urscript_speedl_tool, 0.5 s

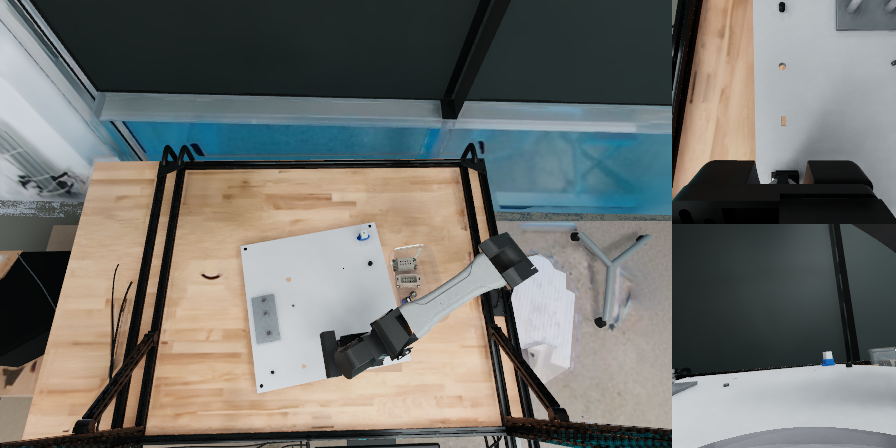R 89 1004 107, -33 94 -5, -18 -1 98, 10. Camera 1063, 2 91 41, 100 -2 0

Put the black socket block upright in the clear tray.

speedl(in_tool([-0.037, 0.056, -0.116, -0.10, 0.01, 0.20]), a=5)
rq_move(255)
